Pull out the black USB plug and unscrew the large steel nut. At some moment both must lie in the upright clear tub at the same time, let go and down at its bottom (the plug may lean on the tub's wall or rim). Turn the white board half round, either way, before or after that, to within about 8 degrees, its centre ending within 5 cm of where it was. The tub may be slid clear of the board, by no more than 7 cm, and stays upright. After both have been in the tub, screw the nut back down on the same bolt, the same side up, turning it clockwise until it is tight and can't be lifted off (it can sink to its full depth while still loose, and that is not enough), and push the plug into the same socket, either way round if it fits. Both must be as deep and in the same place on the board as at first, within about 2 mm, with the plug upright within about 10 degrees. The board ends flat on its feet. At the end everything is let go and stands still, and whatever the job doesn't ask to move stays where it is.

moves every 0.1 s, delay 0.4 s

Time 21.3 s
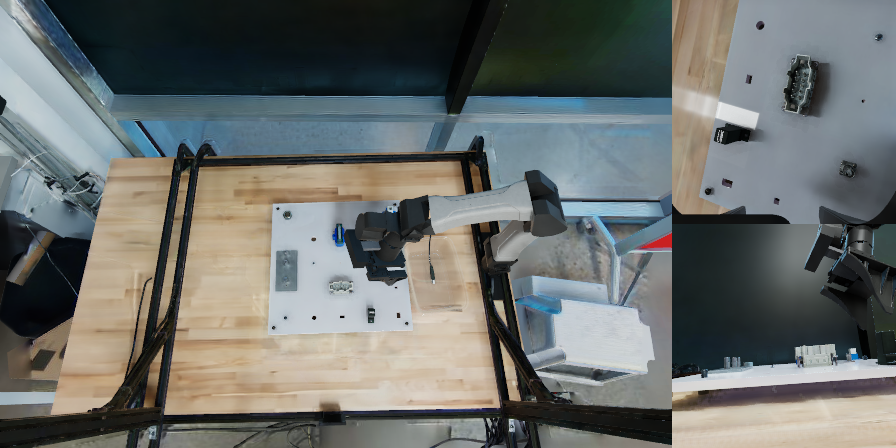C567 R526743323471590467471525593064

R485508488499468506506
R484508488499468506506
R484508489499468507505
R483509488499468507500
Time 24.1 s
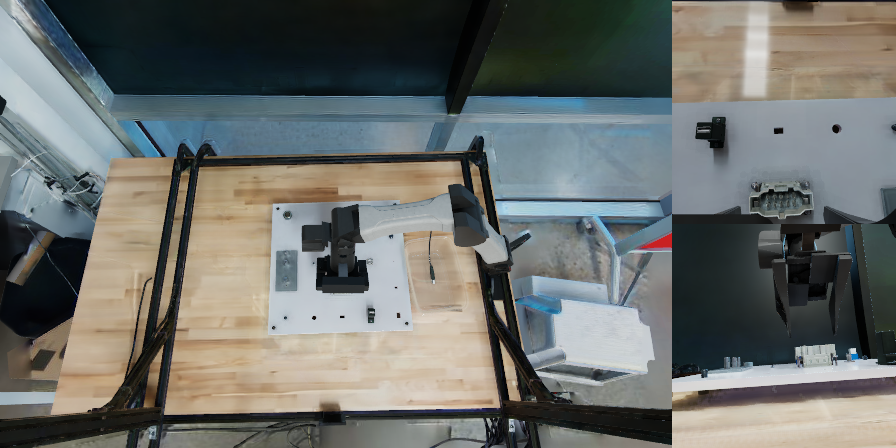C567 R499748317500584446400499499072

R502502501
R502502501
R502502501
R502502501
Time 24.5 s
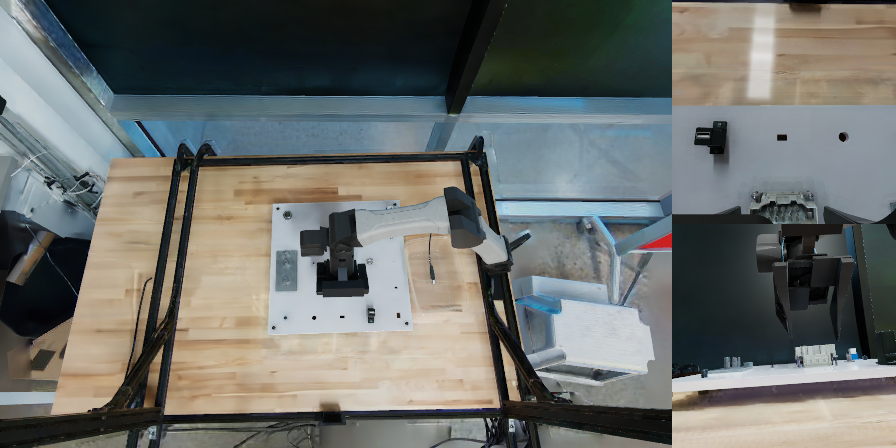C567 R499750316502583445400500496072

R502502501
hold
hold
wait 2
R499502502
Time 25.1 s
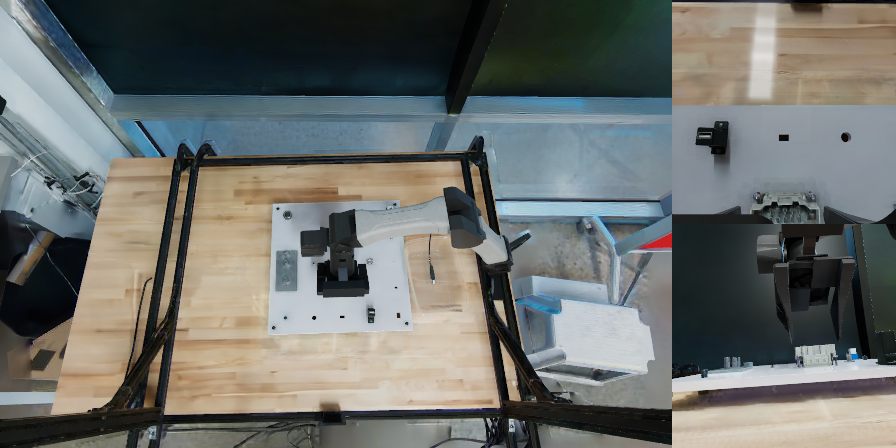C567 R499750316503583445400501496072

R499505503
R499508503
R499510503
R498512502
R498512501
R498512501
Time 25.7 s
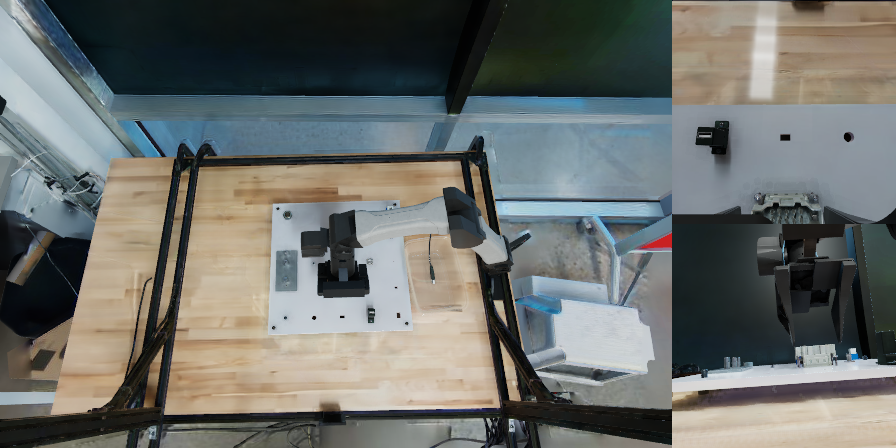C567 R500751316503583445400501496072

R499512501
R498512501
R498512501
R499512501
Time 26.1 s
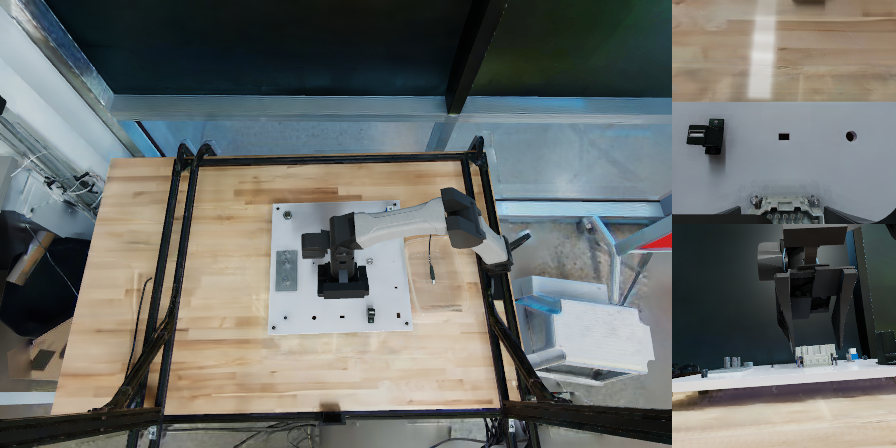C567 R499754316503583445400500496072

R499509501
R500505501
R499503501
R499502501
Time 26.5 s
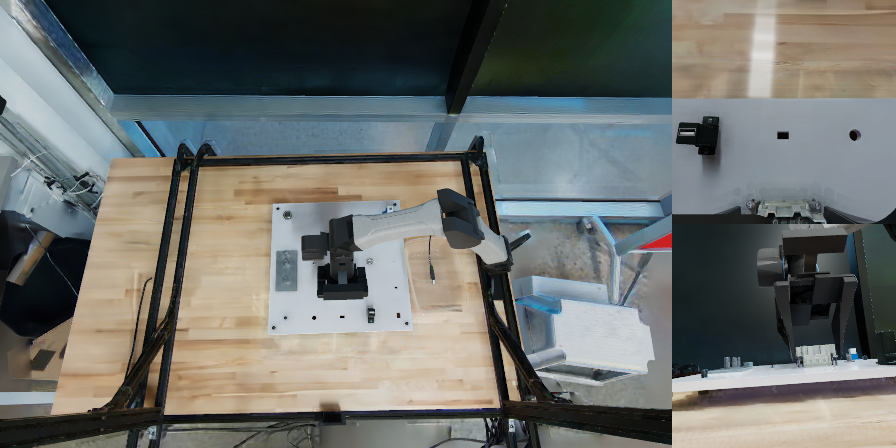C567 R499757316503583445400501496072

R498502501
R498502502
R499502501
R499501501
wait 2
R500501501500500500460
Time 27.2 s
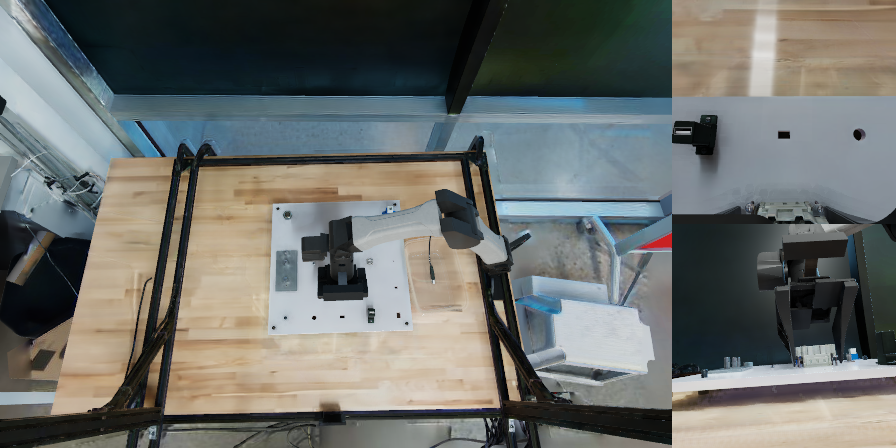C567 R499759316503583445400501496072

R499500501500500500460
R500500501500500500460
R499500501500500500460
R499500501500500500460
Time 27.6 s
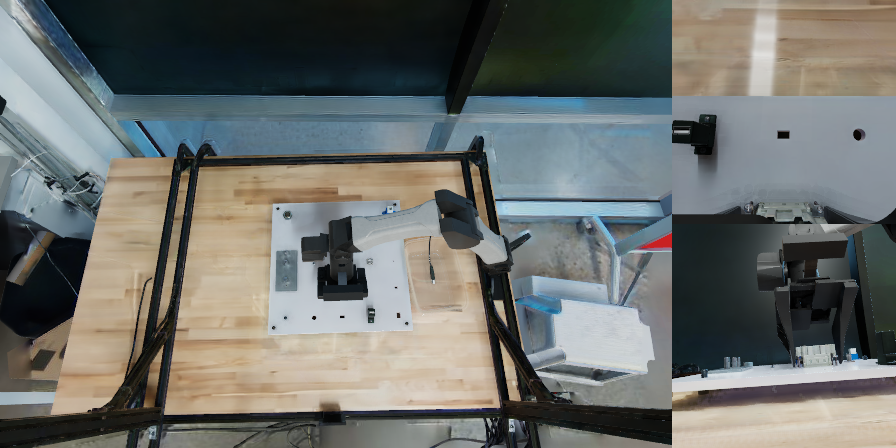C567 R499759316503583445400501496068

hold
hold
hold
hold
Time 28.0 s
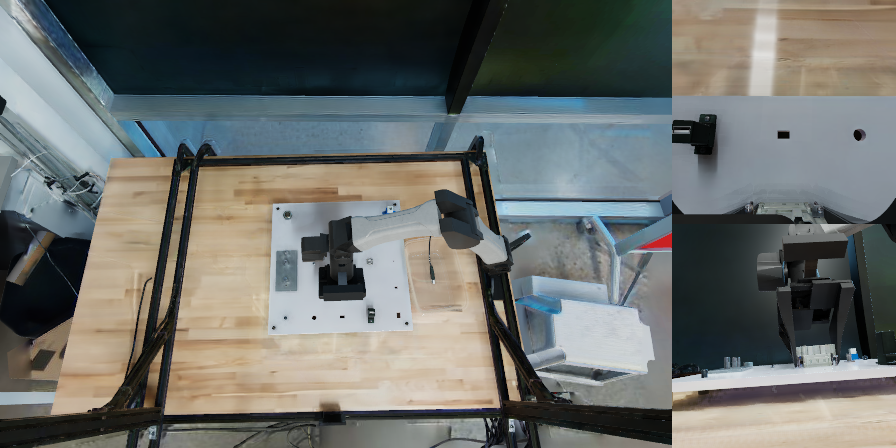C567 R499759316503583445400501495062

R494488499497500502490
R489476499494500505490
R483465497492500508490
R478454495490500511490
R474454495491501512490
R471454494492502512490
R469453492492505513490
R467452490492507513490
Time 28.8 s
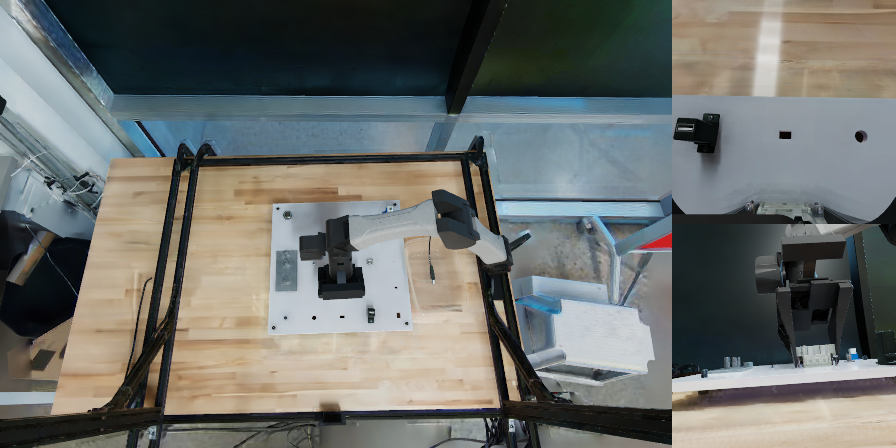C567 R499759316506582443400503493061

R465451489492510512490
R460449488492514513490
R457448488492517513490
R455446488492520513490
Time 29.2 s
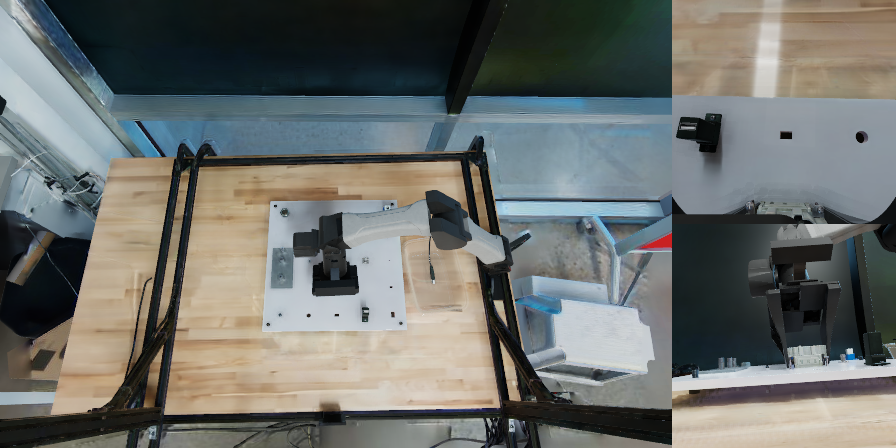C567 R496759317506581442400504495061

R453445489491523512490
R453443490491524512490
R453442491491525512490
R454440492492526512490
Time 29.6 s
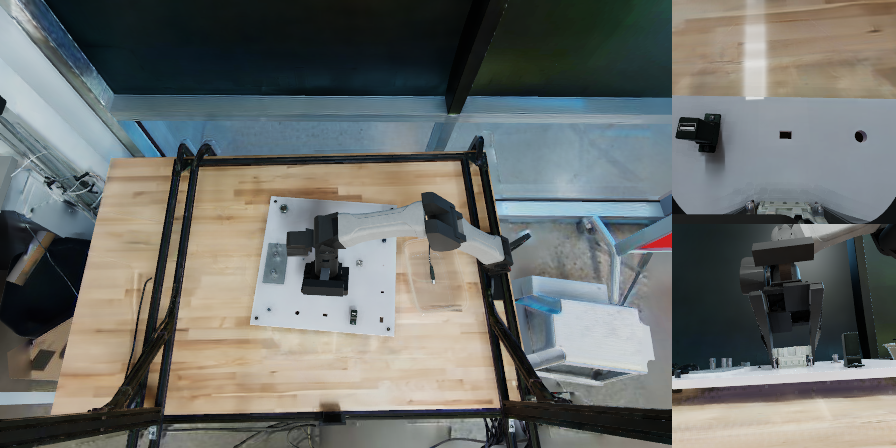C567 R488759317498581442400502507060

R455440494492527512490
R456438495492527512490
R457437496492527512490
R458436498493527512490
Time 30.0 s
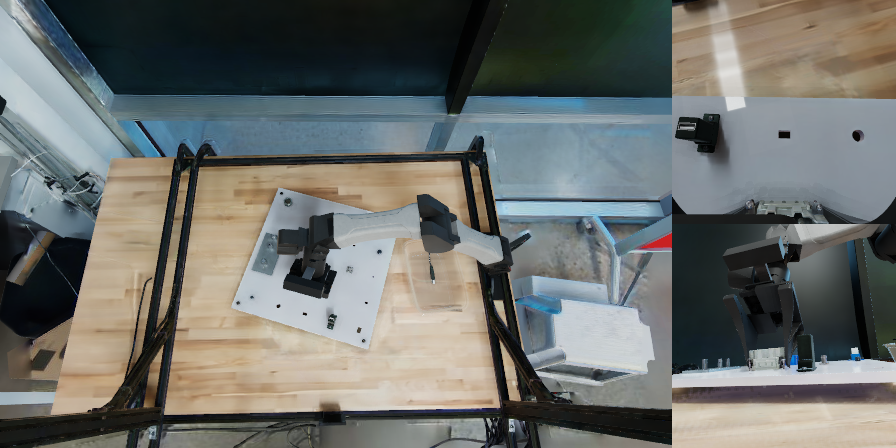C567 R478759317484581443404500528060

R468436496493521512490
R469435498494522512490
R468434499494523512490
R471434498494520513490
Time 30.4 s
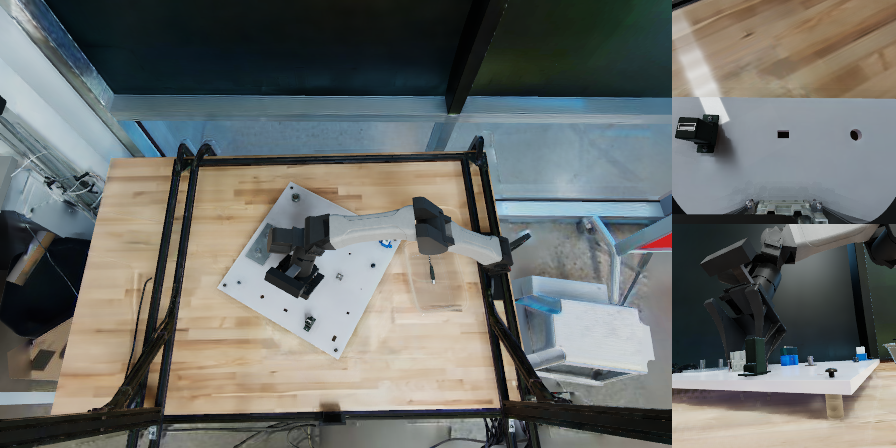C567 R468758318470580448413500550060

R472433500494522514490
R473432502494524514490
R476433500494520514490
R478433502494521514490
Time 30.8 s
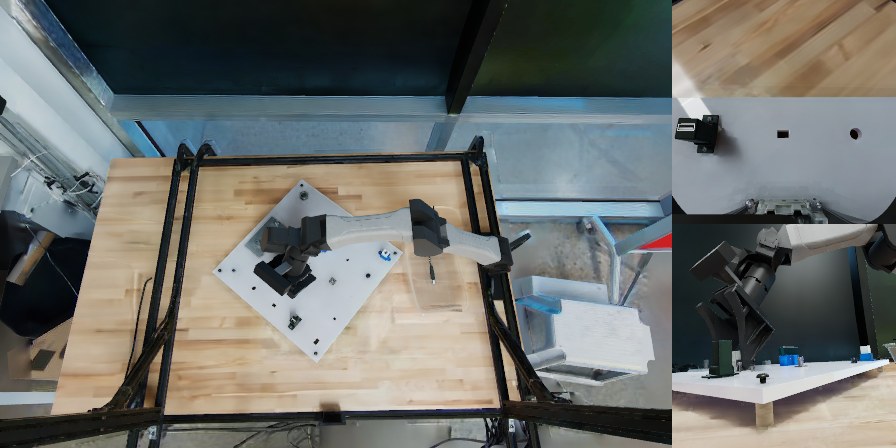C567 R463758319462580454423501564060

R478432504495523514490
R478432506494527514490
R480431508494529514490
R482431509494529515490
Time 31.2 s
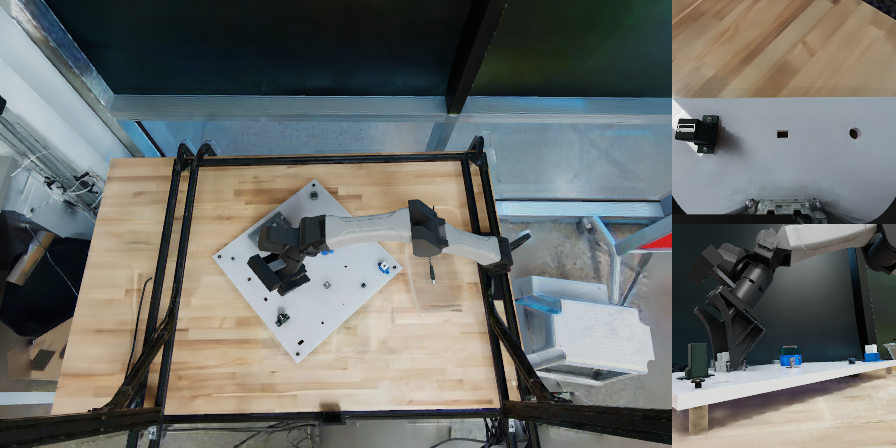C567 R459758321455580460435501576060

R485431510494531514490
R489430513494534513490
R490430516494537512490
R491430513495531512490
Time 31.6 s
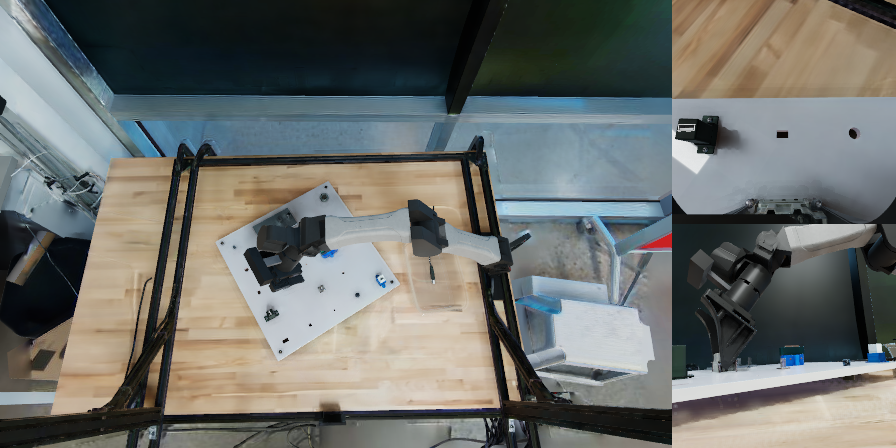C567 R456758324448579468449501586060

R491430510496525513490
R491430511496526514490
R491430509497522515490
R491430508497520514490
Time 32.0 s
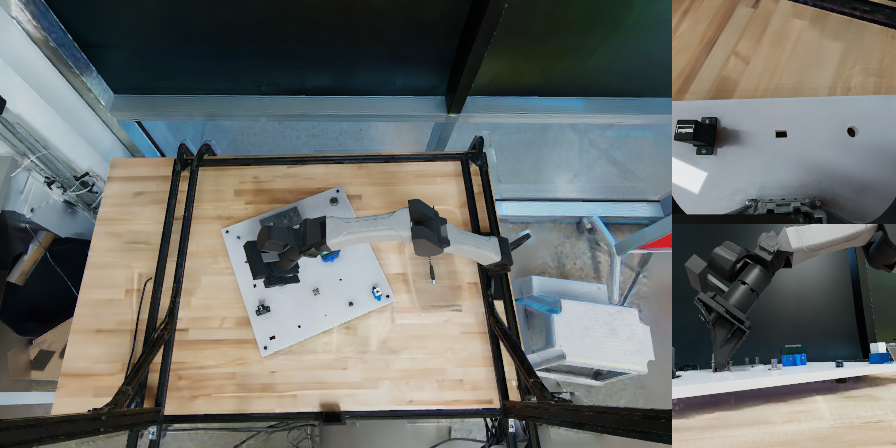C567 R454758326443579477463501593060

R491430507497518514490
R491429506497516515490
R491429506497515515490
R491430505497515515490
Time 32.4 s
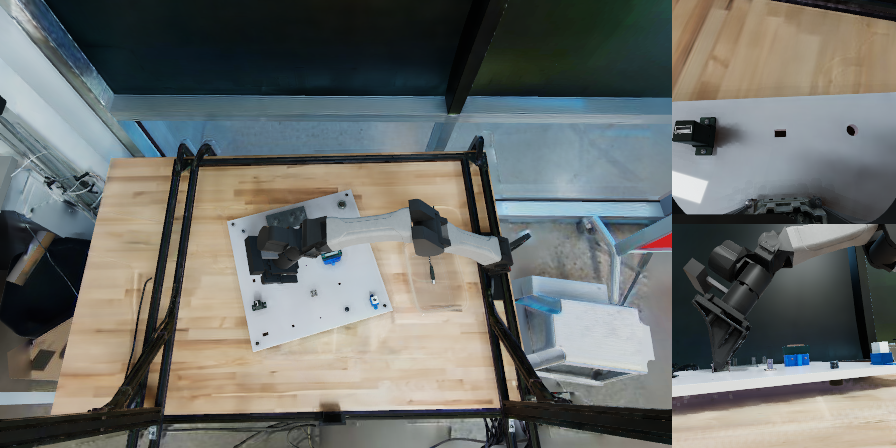C567 R454758328441579484476502597061

R491430509497520514490
R491431511496524514490
R491431512496526515490
R490431511497525515490
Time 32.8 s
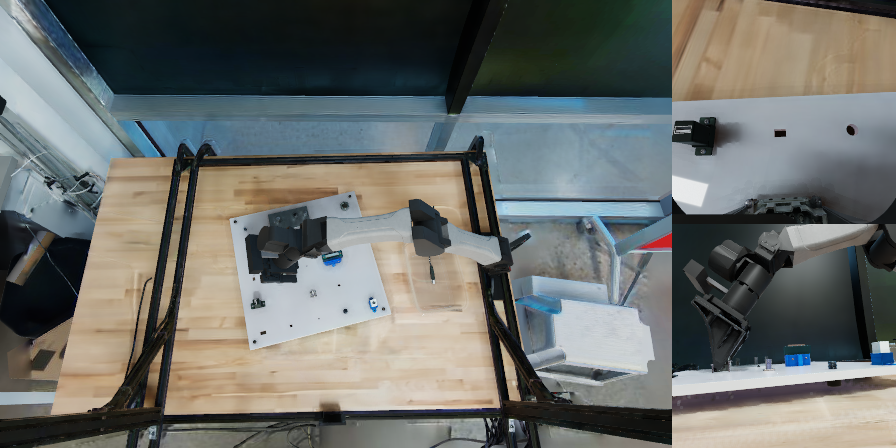C567 R454758329441580487480501598061

R490432511497525515490
R489431512497525515490
R488431513497526516490
R485432512498526517490
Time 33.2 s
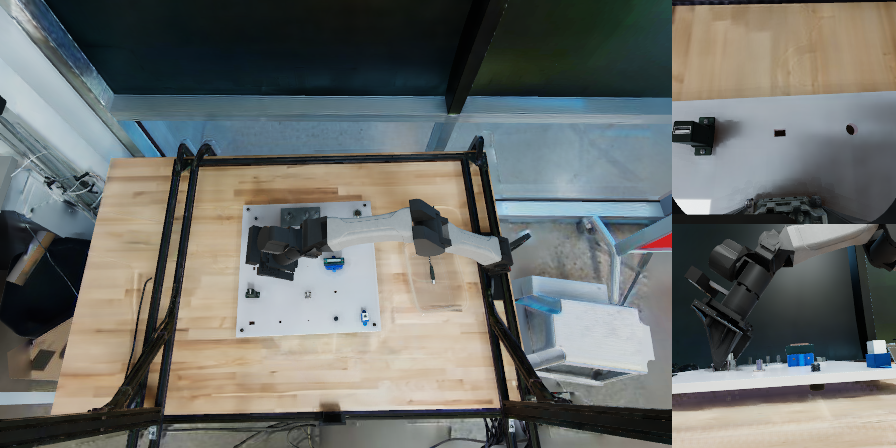C567 R454758333440580501503501600061

R481433511499524518490
R480437510500524518490
R482444509500524517490
R486452508499524515490
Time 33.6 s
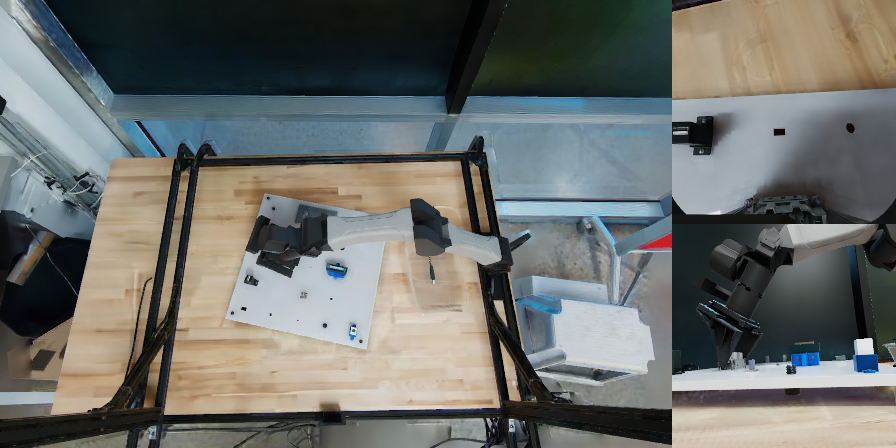C567 R457757337445582515528501596061

R489457507499524514490
R491460507500523514490
R492459508500524514490
R495458510501524515490
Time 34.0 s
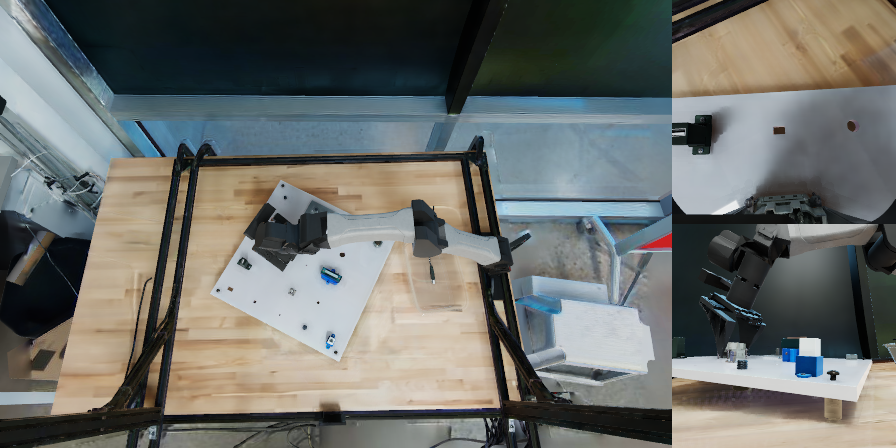C567 R456752342447580529551502586061

R496457512502525516490
R499458514502525516490
R502460517502526515490
R506463519502525514490
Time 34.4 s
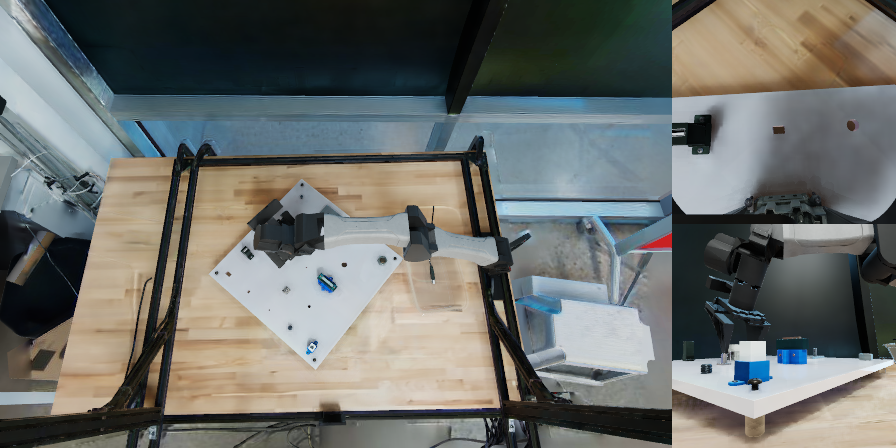C567 R458753344457581540569502572061

R509465520502525513490
R513466521502525512490
R519467525502526512490
R525462527503528512490
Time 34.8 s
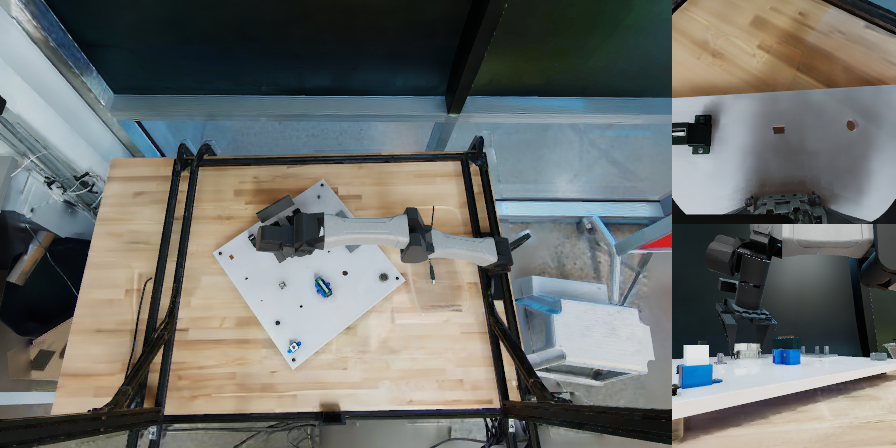C567 R462752347466580549584502555061

R528450530505527513490
R531451531505528513490
R533453531505528512490
R531454528505527512490
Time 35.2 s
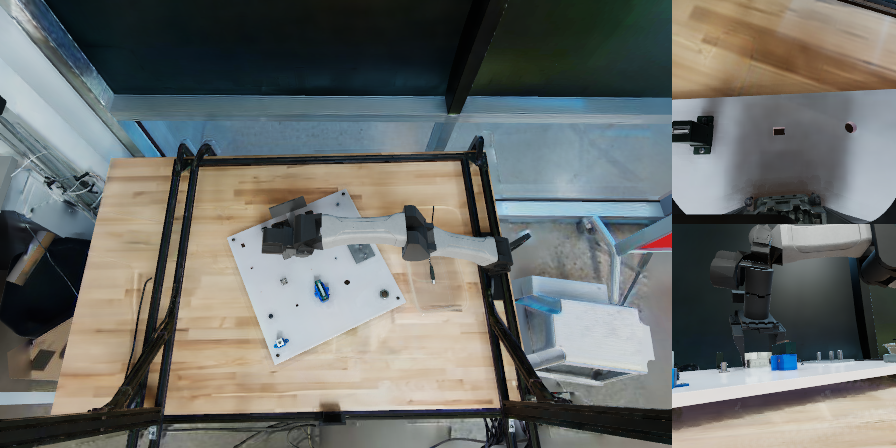C567 R469758350479582554593500536061

R529455524505526511490
R518455518505518511490
R507455515504511512490
R503461509502504509490
